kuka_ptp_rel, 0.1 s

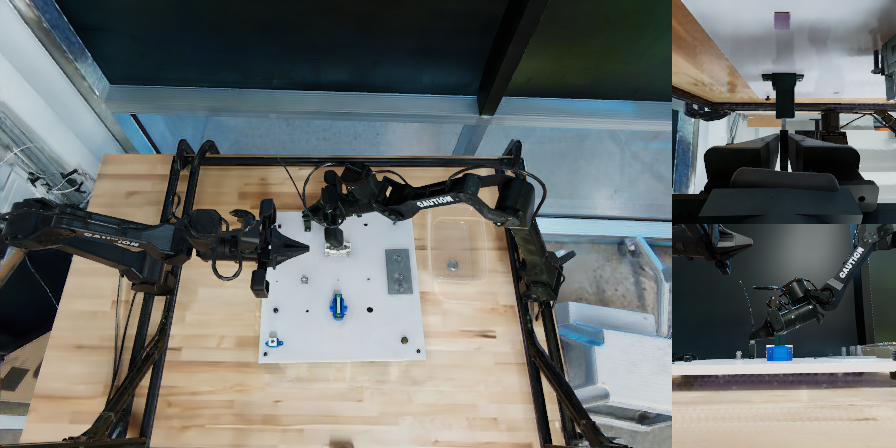R joints -24 123 73 25 -22 -11, 552 -170 92, 91 1 -41, -1 100 0, 8. Camera 474 299 1033, 1 -43 -90, -100 0 -1

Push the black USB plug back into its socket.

PTP_REL {A1 0.02, A2 0.15, A3 -0.12, A4 0.32, A5 0.02, A6 0.01}
GRIP(0.0)
